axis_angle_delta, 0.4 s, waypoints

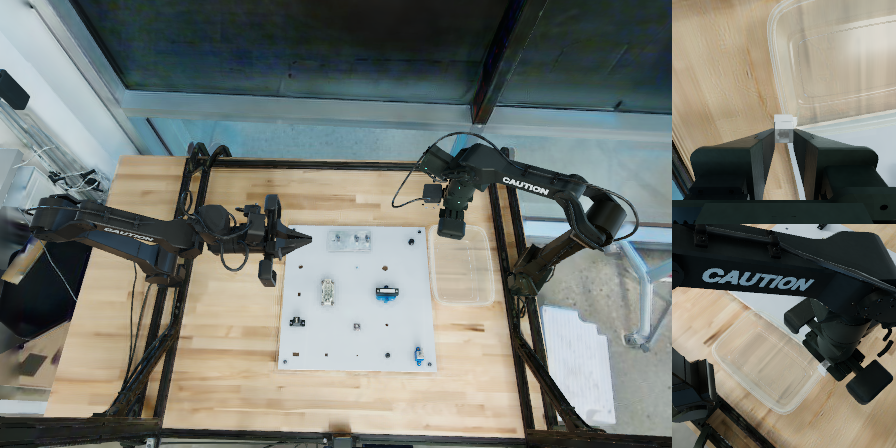R 198 -153 118, -1 0 -100, 19 98 0, 16. Camera 474 328 1070, 1 -43 -90, -100 -3 0

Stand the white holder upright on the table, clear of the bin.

position: 1.6 -5.0 -1.7; rotation: -0.98 -0.04 0.17 0.7; gripper: 0.0
